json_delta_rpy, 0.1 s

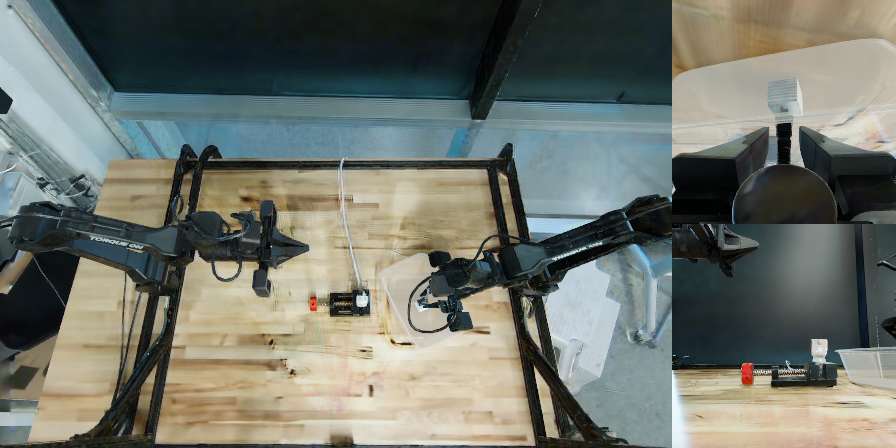R 260 48 49, 61 11 -78, -19 98 0, 25. Camera 469 304 1018, 1 -43 -90, -100 -1 -1

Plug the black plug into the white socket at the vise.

{"arm": {"position": {"x": -0.8, "y": 0.3, "z": 0.4}, "grip": 0.00}}
